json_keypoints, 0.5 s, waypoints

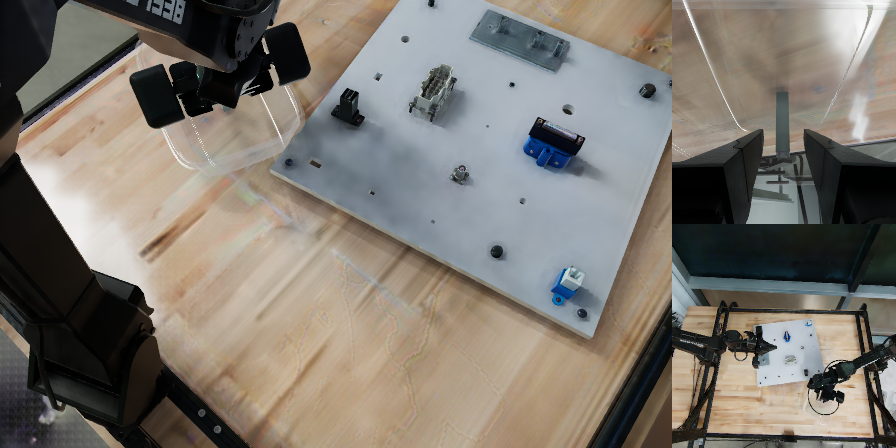R 303 191 44, 23 53 -81, -91 41 1, 31. Camera 53 -202 551, 35 29 -89, 65 -76 1
{"arm": {"points": [275.7, 126.9, 141.5, 326.5, 180.6, 43.7, 280.2, 201.3, 44.2]}}

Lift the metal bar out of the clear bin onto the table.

{"arm": {"points": [278.7, 132.0, 183.3, 310.8, 178.4, 76.9, 292.5, 186.4, 76.7]}}
